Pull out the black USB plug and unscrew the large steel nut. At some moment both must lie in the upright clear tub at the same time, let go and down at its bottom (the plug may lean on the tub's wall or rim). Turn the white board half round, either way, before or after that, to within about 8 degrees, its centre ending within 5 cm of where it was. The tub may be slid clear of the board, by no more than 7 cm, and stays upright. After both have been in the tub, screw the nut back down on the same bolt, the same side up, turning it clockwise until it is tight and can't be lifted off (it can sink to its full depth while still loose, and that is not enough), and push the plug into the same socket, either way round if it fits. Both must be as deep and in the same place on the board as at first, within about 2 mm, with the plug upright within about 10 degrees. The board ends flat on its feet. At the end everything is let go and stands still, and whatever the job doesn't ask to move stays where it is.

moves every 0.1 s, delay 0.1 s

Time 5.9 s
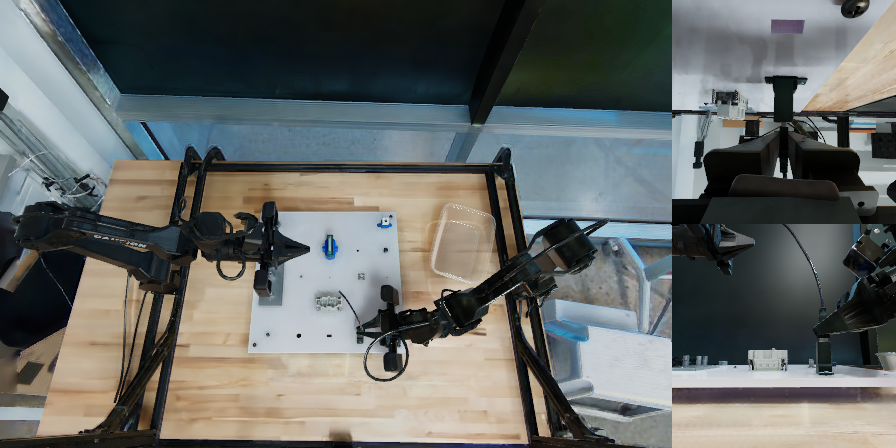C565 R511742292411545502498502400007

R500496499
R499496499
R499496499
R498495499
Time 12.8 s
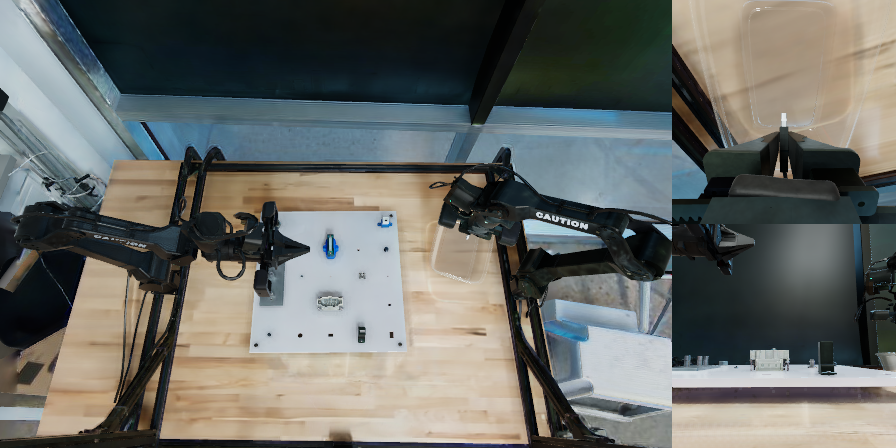C565 R587743356506598521406498534007

R502501502
hold
hold
hold
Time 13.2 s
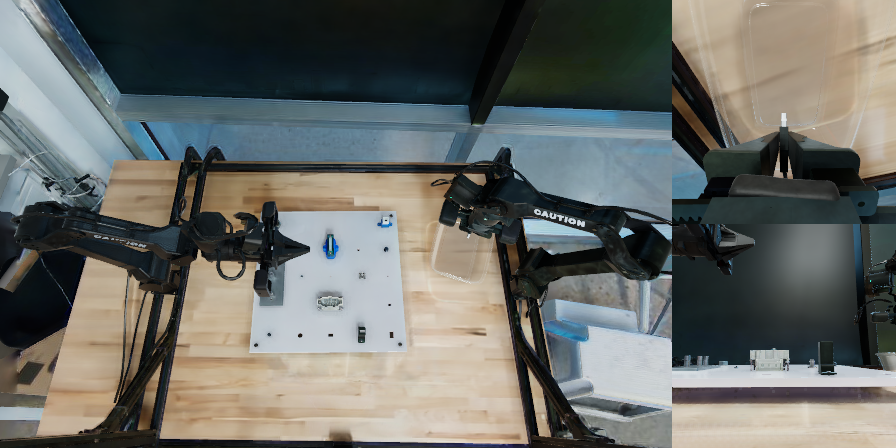C565 R587743357507598520406499535007

hold
R500513500
R499524501
R500524501
R499518501
R500516501
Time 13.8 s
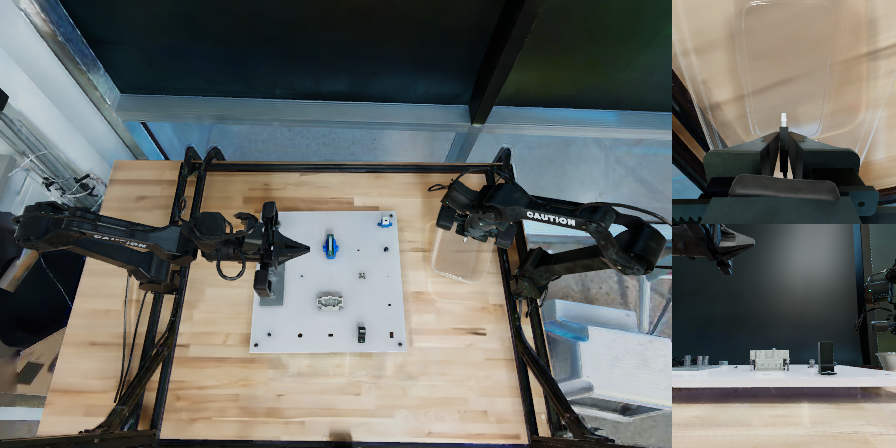C565 R587751357507598520406499535007

R500513501
R500511500
R501509501
R501506500
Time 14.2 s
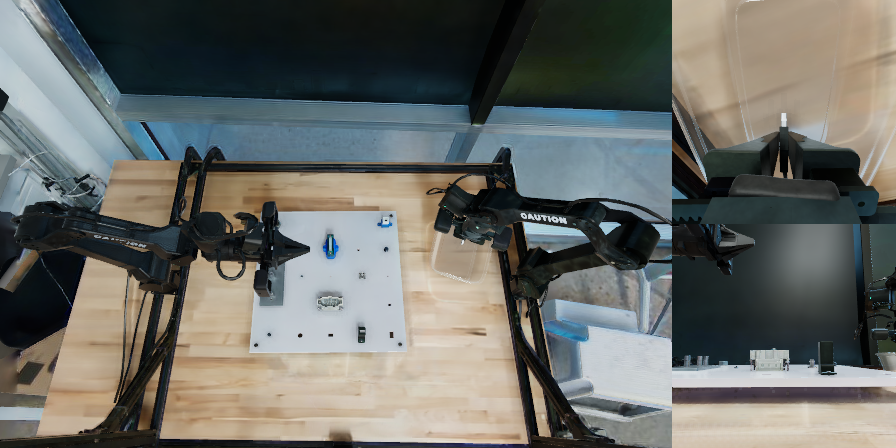C565 R587756357507598520406500535007

R500505500
R500506500
R500507500
R500506500
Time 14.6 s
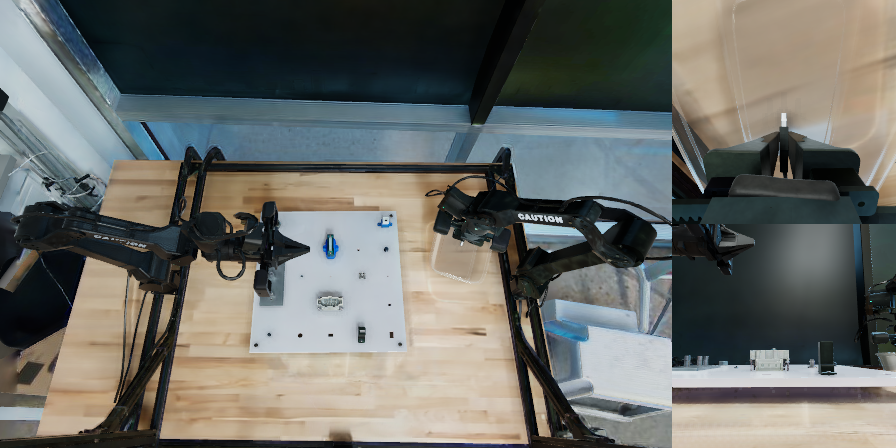C565 R587758357507598520406500535007

R500503501
hold
R501500500500500499521
R501500499500500499521
